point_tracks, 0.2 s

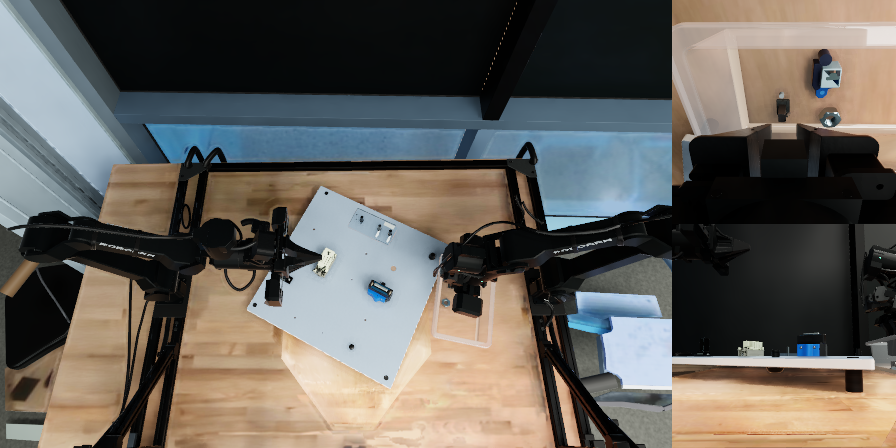R 288 139 1048, -23 35 91, -22 89 -40, 21. Camera 1054, -2 -43 -90
0: (483.1, 269.1, 0.939)
1: (457.0, 273.9, 1.056)
2: (455.2, 289.9, 1.040)

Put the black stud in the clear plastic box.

0: (479.7, 260.4, 0.912)
1: (457.7, 265.6, 1.032)
2: (454.3, 285.4, 1.012)
